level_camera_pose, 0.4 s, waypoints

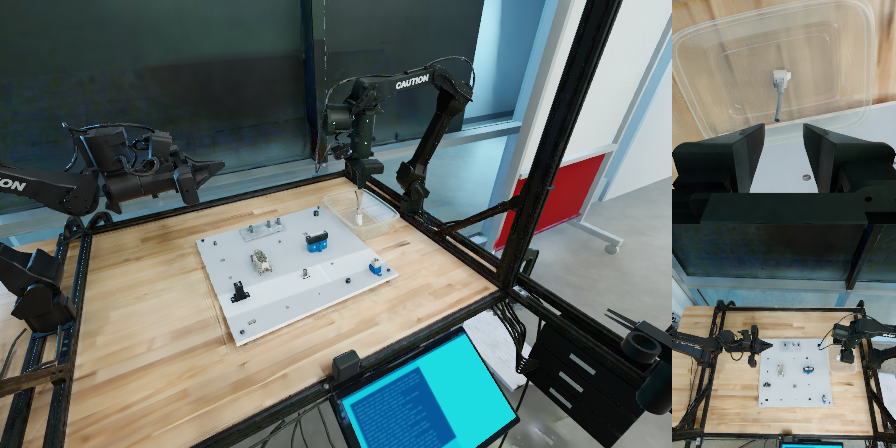R 62 397 844, -6 100 -4, 32 -2 -95, 32. Camera 536, 0 53 85, 100 0 0
R516599461494600496532498405032

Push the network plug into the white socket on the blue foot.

R517601462499600498531499405031
